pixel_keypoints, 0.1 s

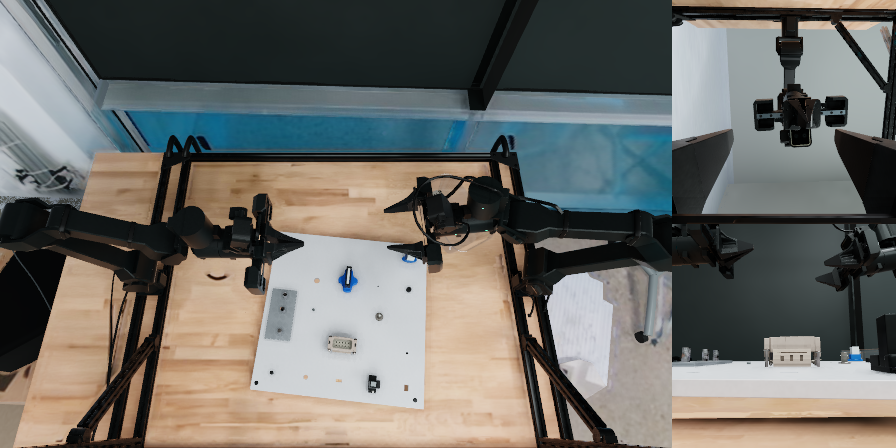R 111 9 854, -98 12 18, 4 91 -42, 76. Camera 1033, 0 -42 -91

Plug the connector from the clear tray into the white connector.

R621480513559467520565527527
